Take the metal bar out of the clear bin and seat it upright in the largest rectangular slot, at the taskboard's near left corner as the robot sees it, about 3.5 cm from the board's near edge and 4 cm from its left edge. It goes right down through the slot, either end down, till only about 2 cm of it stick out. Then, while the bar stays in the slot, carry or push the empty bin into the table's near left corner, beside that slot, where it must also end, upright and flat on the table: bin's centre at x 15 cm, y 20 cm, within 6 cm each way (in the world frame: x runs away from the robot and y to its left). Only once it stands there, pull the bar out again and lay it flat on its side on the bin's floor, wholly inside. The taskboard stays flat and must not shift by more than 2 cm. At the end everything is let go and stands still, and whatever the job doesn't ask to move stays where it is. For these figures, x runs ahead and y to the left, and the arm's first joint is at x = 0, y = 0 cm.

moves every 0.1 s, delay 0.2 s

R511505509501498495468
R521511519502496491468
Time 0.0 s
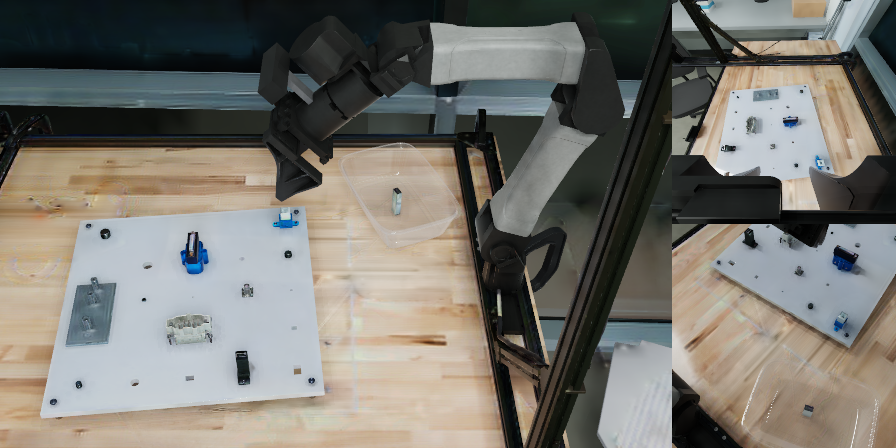C543 R483674458427568500501501600067

R531516526502494487481
R530515519501493487500
R534517514501491485500
R536519514500489484500
R540520518500488482500
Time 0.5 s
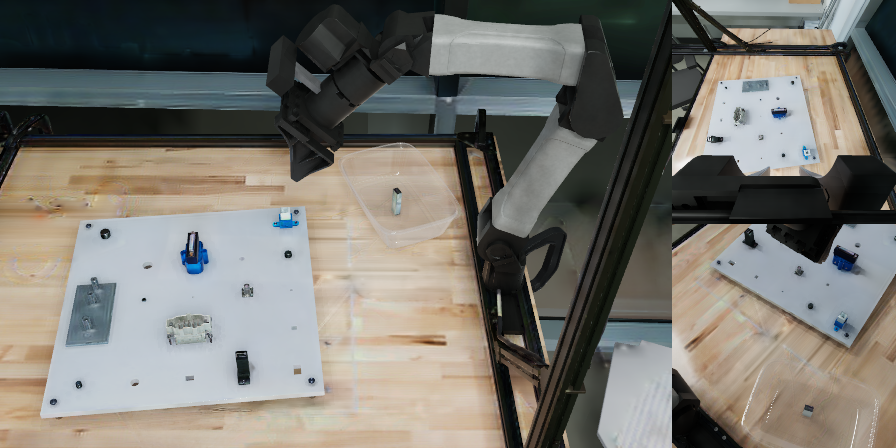C543 R490677469434575501499497600041

R534517515500490485500
R533518513500489484500
R534520514500489483500
R538523518499489481500
R532520515499491484500
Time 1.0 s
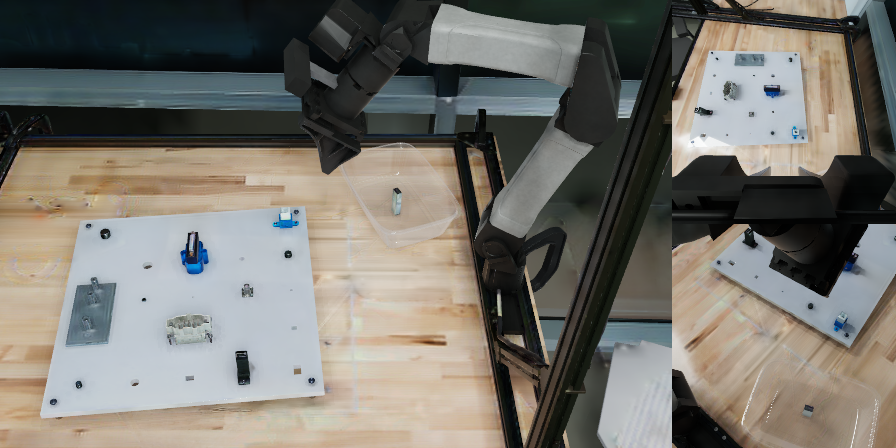C543 R501682479446584499491495599041

R533520513498490484500
R533520514499489483500
R537521519498489482500
R531518515498491484500
R531519515499490484500
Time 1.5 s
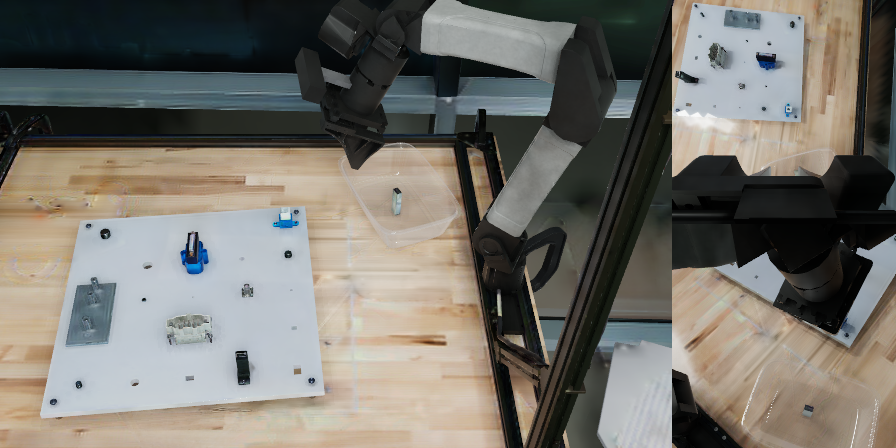C543 R512688488462592498483495598041

R532520516500489484500
R536523521500489482500
R530520516499492484500
R528527511499492483500
R525531507499491482500
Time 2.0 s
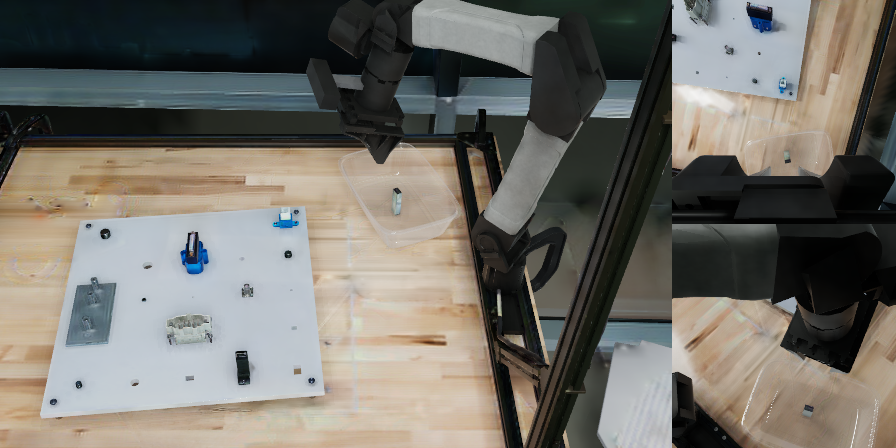C543 R521692497475597498474495597041

R525535506499492482500
R521532507499493484500
R515528506500495487500
R511523505500496490500
R508522502500496491500
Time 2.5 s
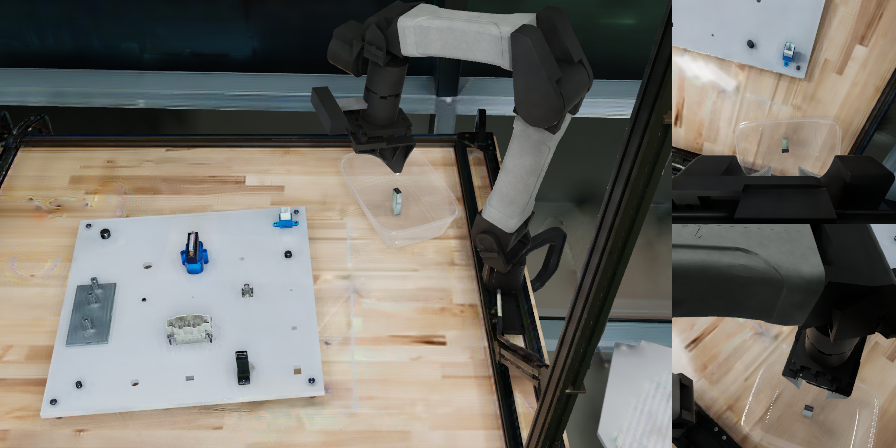C543 R526701500491600498466499594041

R507520500499497492500
R507519499499497492500
R506518498499497493500
R506518497499497493500
R506518497498497493500
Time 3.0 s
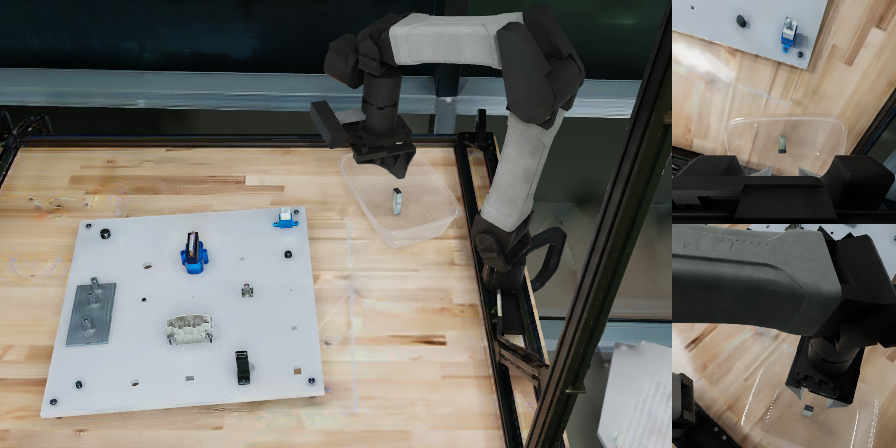C543 R527705501496600500464499593041

R505515497498498494500
R505512497498498495500
R505510496498498495500
R506509495497498495500
R506509494497498495500
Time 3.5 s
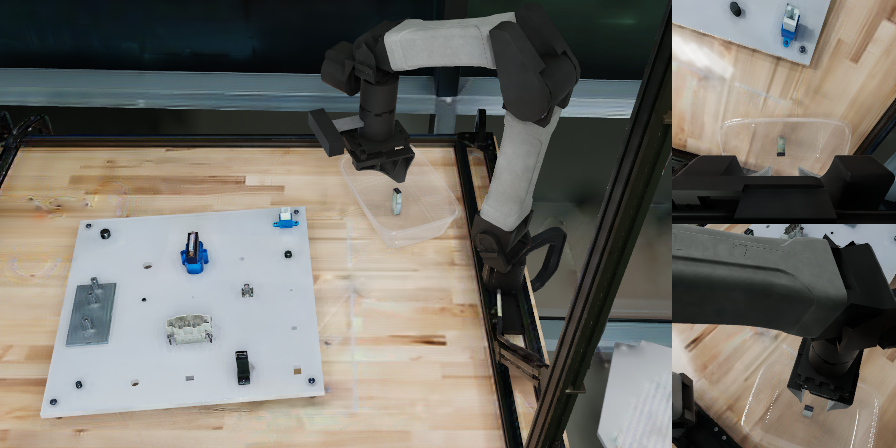C543 R527707502498600500463499593041

R506510494497499496500
R506508494497499496500
R504505497498499497500
R501501499
hold
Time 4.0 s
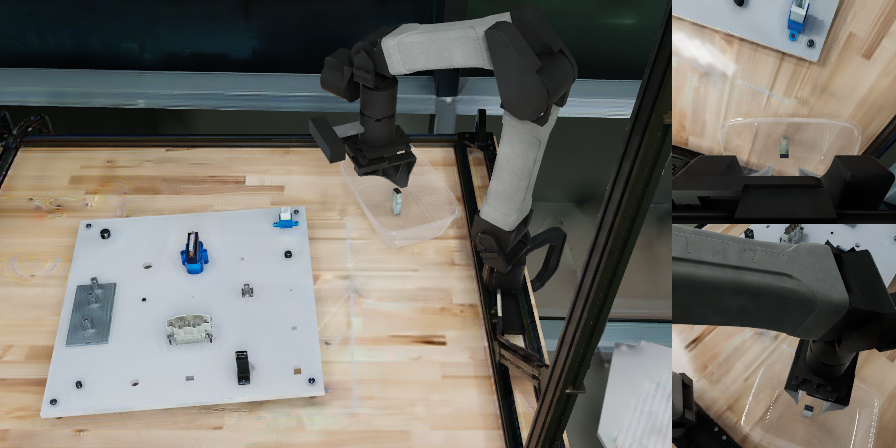C543 R529709501501600498462502593041

hold
hold
hold
R501507500
R500513500
R500518500
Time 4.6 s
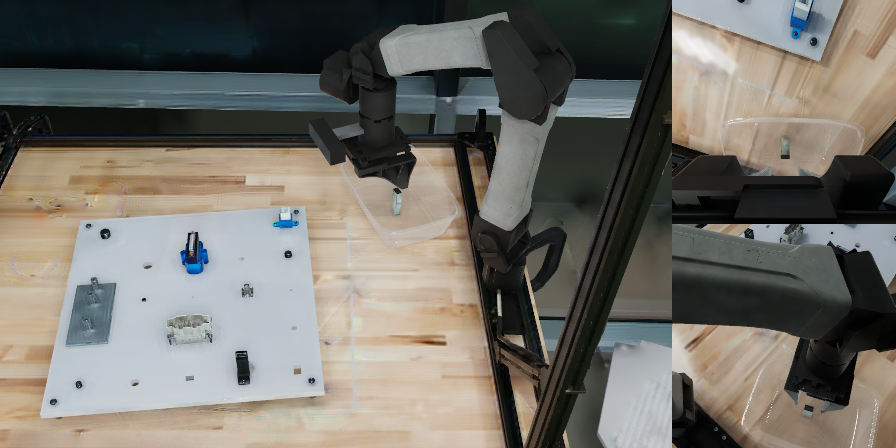C543 R529710501502600498462503592041

R499518502
R496514504
R495511505502500503500
R495510505502500503500
R496511504502500502500
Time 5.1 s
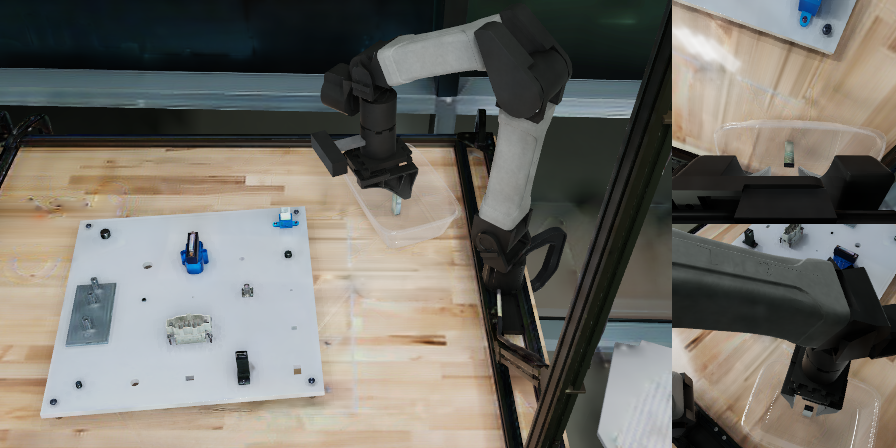C543 R530715500504600497462505592041

R497512503
R497511503
R497507503
R496504504
R496503504
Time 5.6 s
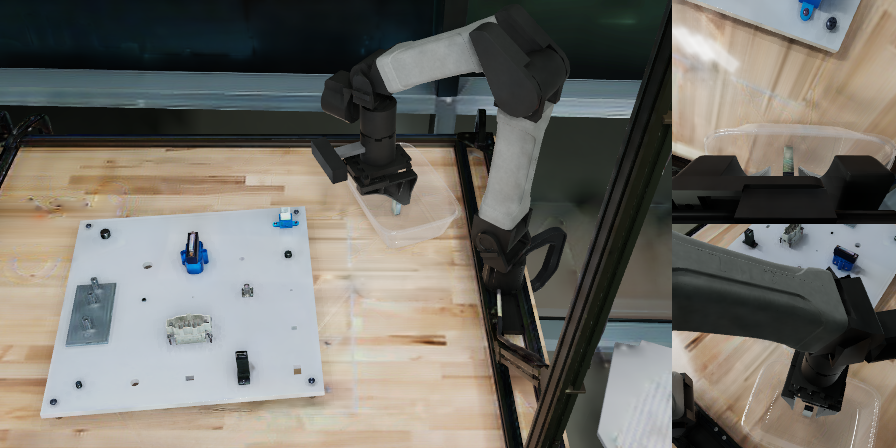C543 R530718500504600497462504592041

R497503503
R497502503
R498502502
hold
hold
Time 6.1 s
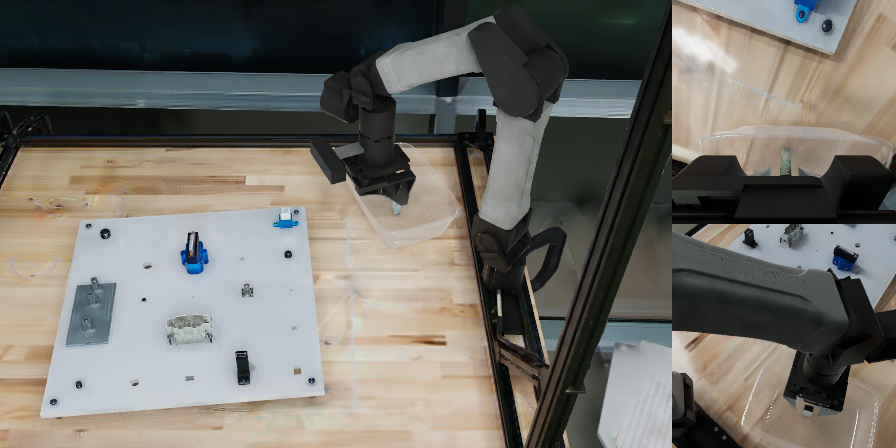C543 R529719501502600498462503592041

hold
hold
hold
R501500500500500500460
R501500500500500500460
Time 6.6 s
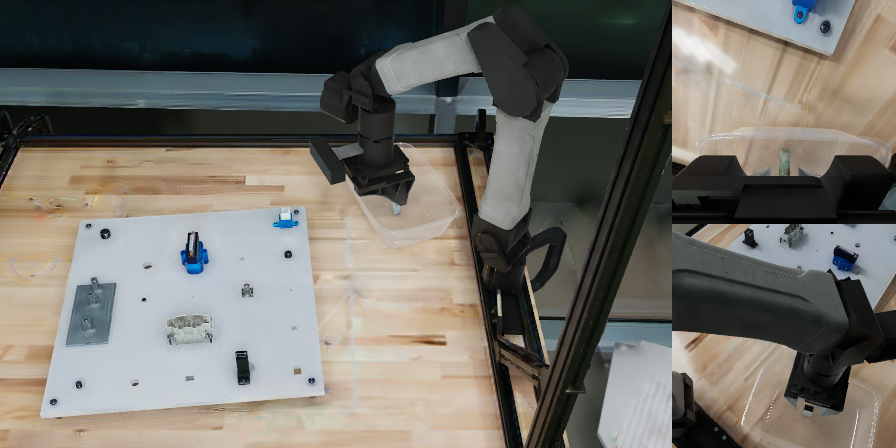C543 R529719501502600498462502592041

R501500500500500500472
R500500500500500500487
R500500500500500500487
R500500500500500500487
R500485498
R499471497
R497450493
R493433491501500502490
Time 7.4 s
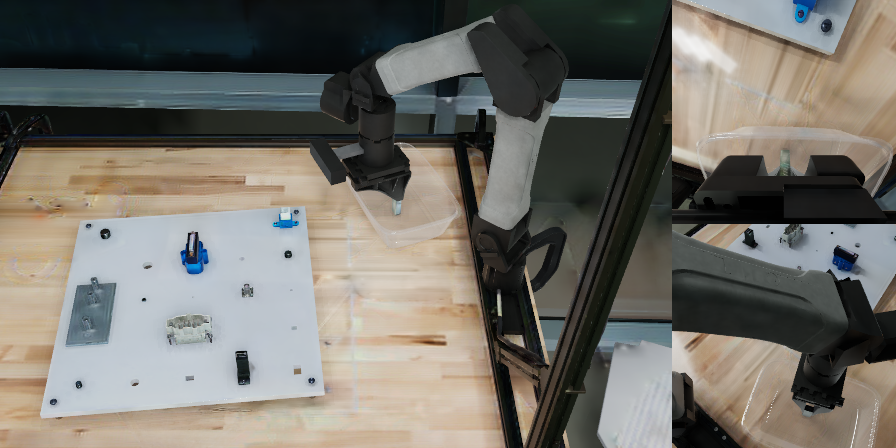C543 R529717500504600497461504592013

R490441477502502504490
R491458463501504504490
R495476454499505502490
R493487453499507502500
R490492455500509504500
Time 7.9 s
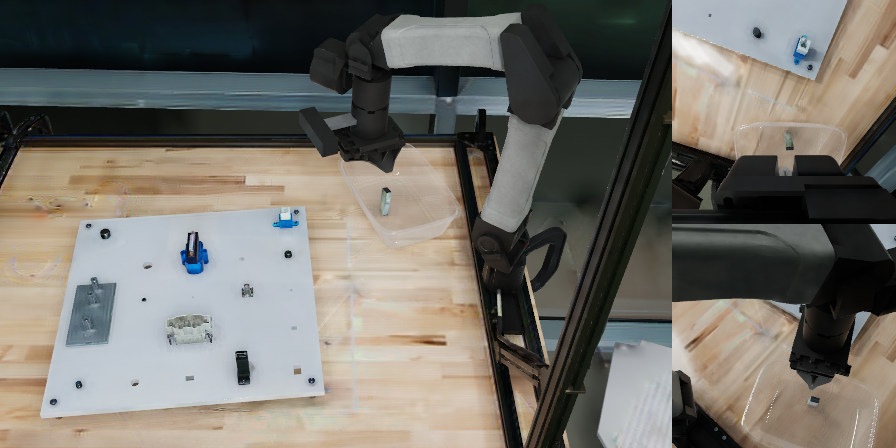C543 R523700491498600501459498591000

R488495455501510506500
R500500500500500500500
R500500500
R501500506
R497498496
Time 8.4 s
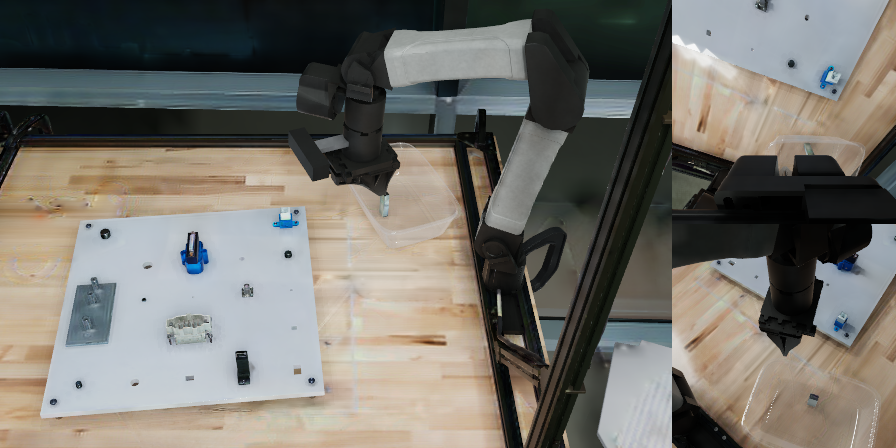C543 R522700483498600501462498592000

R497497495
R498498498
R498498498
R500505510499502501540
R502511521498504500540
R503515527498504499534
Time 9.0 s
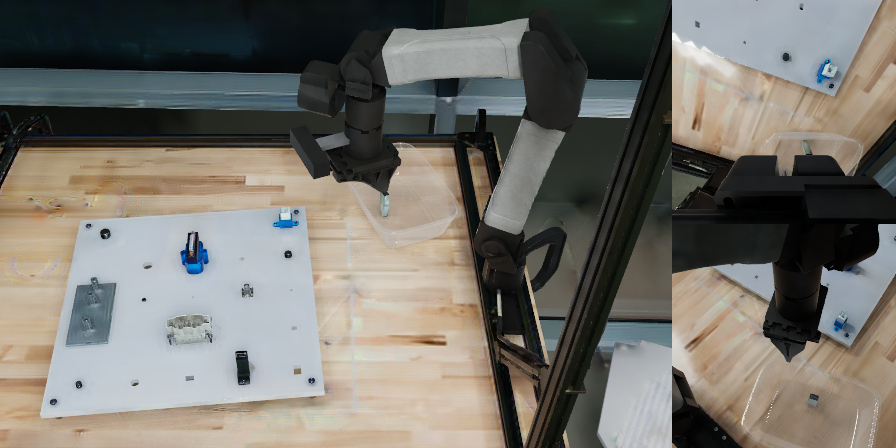C543 R521700483498600502459497591008

R502517527498503499513
R500513517
R499510514498499501500
R499508512
R499508512498500500500
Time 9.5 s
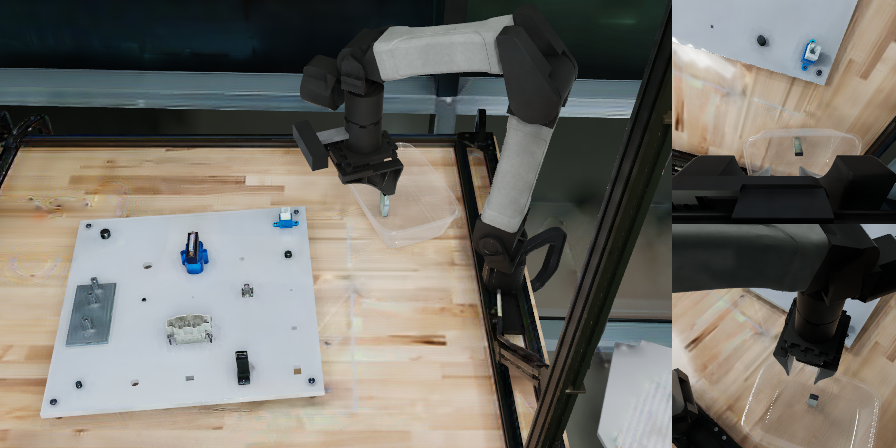C543 R523705492500600501465499594043

R499508510
R498507509498501501500
R498505509
R499505509
R498505509499501501500
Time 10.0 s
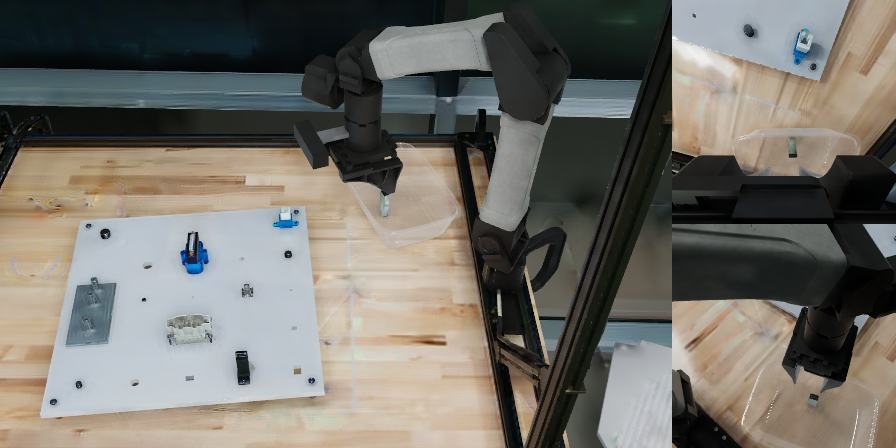C543 R523708496501600499466501594043

R498504506
R497502504
R497500503
R498500502
R498500502
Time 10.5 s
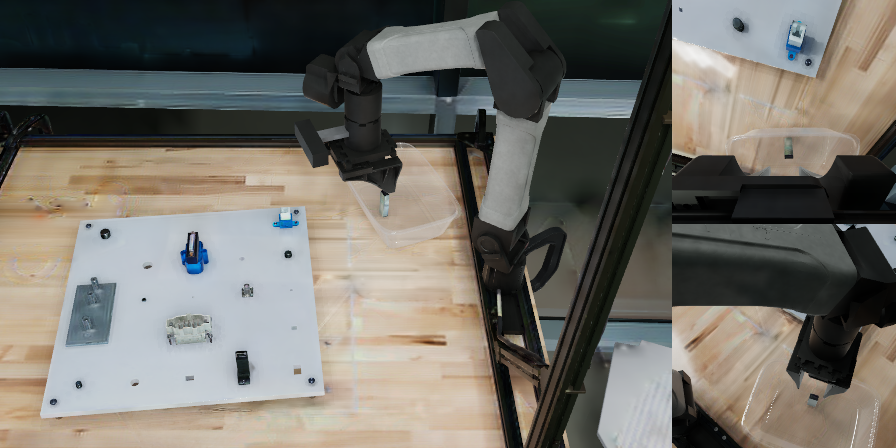C543 R523709498502600499466501594043

R498500502
R498500502
R498500501
R498500501
R498499501
R498499501
R498499501
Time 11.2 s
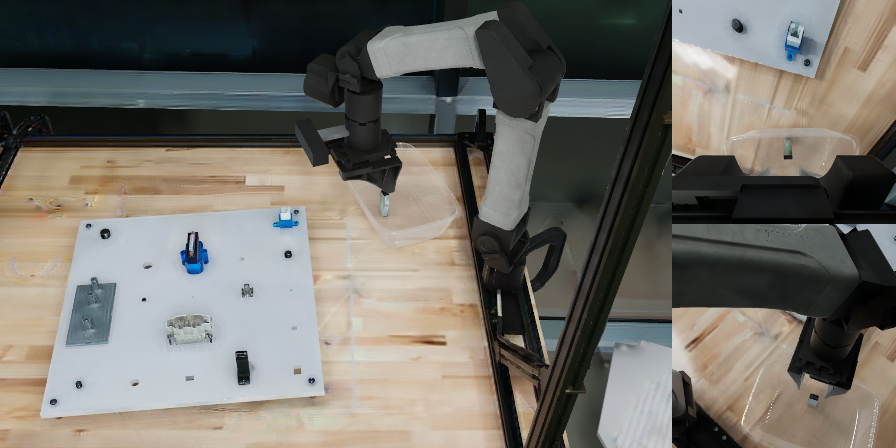C543 R523709498501600498466502594043

R499499501
hold
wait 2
R500507500
R500514501500499500500
R501518501
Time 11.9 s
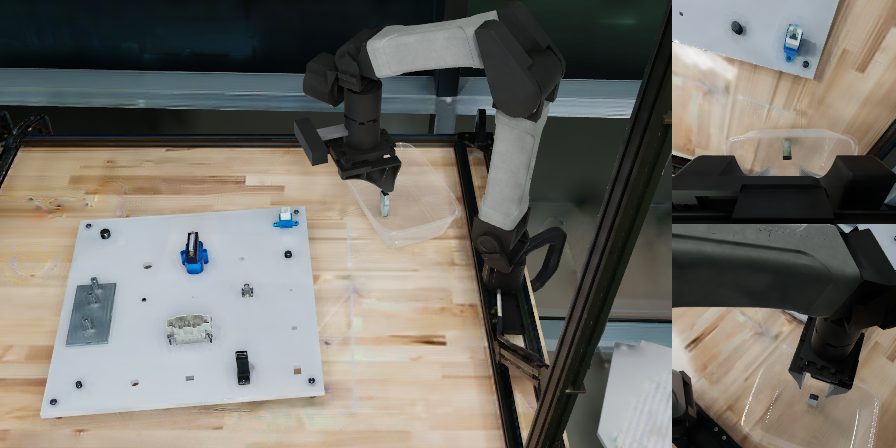C543 R522709498500600499466501594043

R504521499
R505518498
R503515499
R503514499
R503514499499499499500
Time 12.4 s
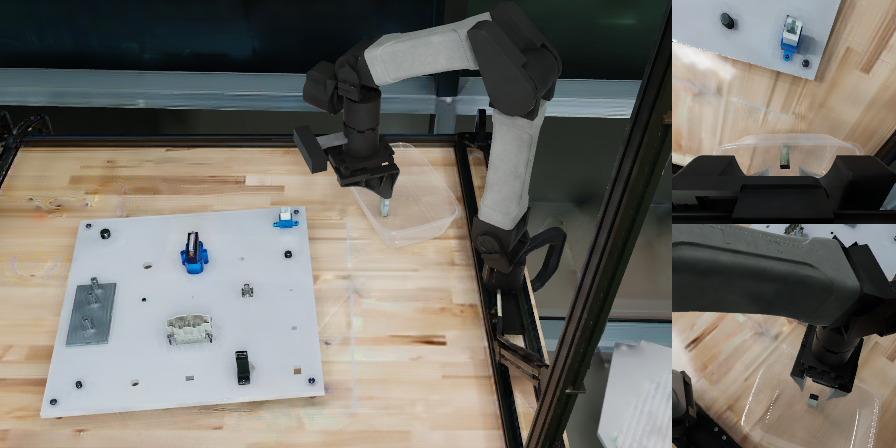C543 R522714499500600499466501594043

R505515497
R505514497
R505511497
R505508497
R504506497
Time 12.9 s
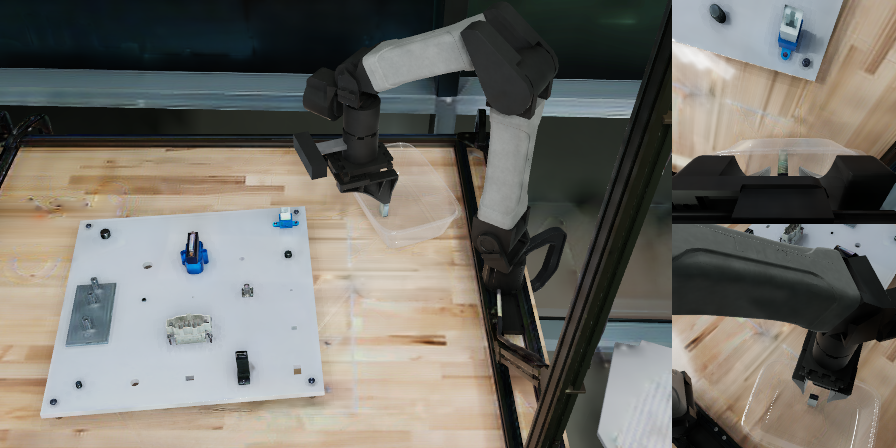C543 R522717500499600499465501594043

R505506496
R506506495
R506505495
R506504496
R503502498
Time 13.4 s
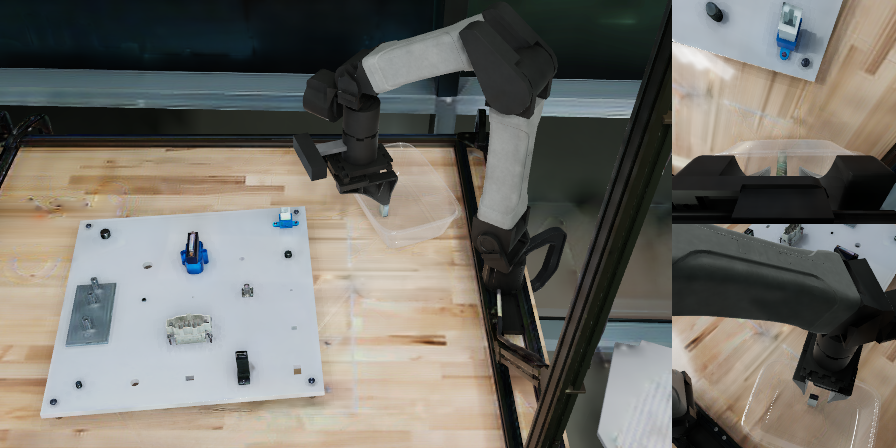C543 R522718499500600499465501594043

R502501499
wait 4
R501501500500500499500
R502502501500500497500
R502501501
R502501502
R501498502
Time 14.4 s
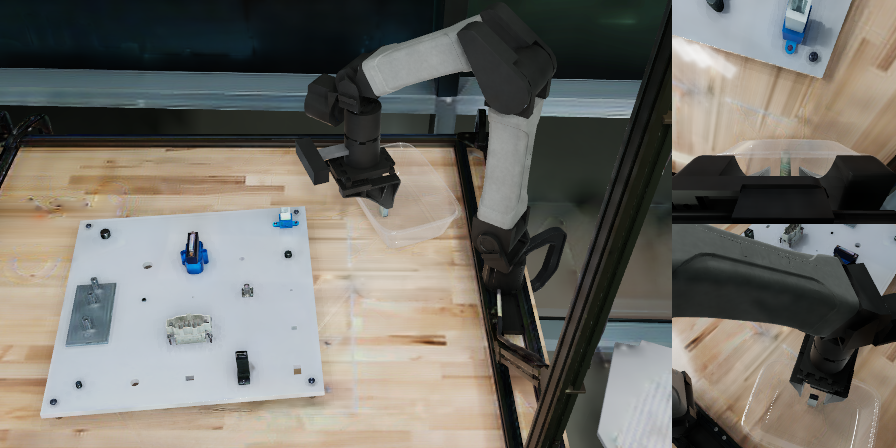C543 R523720499502600497465503594043

R501497502
R501497502
R501497502
R500497502
R500498502
R499498502
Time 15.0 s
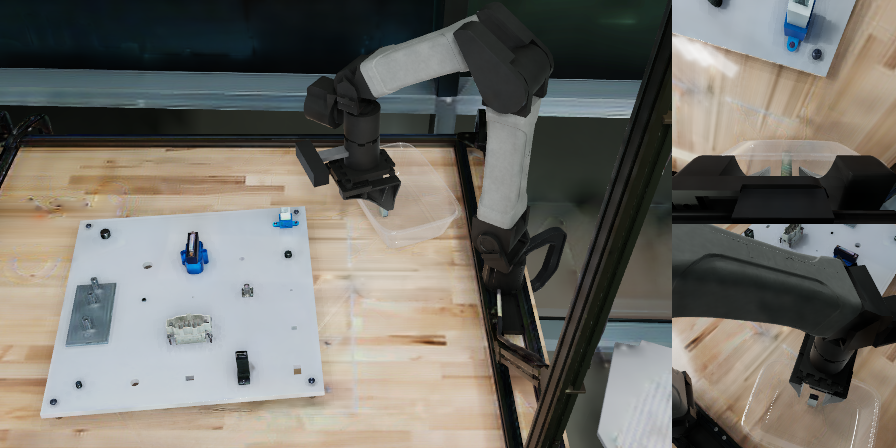C543 R524720498503600497465504594043

R498498502
R498498502
R498499501
hold
hold
